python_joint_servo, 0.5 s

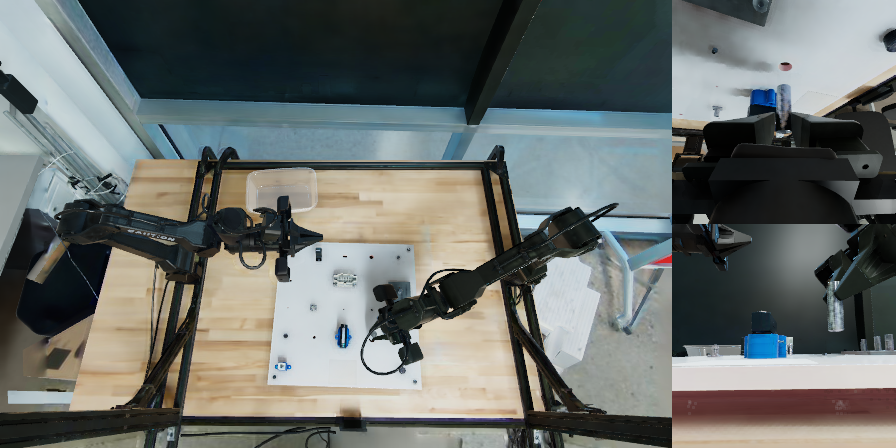R joints 23 97 55 -4 3 3, 407 168 95, 66 23 -71, -33 94 0, 16. Camera 500 314 1046, 0 -42 -91, -100 1 0
arm.servo_j([0.408, 1.697, 0.957, -0.062, 0.046, 0.056])
arm.gripper.move(0.016)

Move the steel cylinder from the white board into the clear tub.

arm.servo_j([0.297, 1.614, 0.978, -0.149, 0.011, 0.015])
arm.gripper.move(0.000)
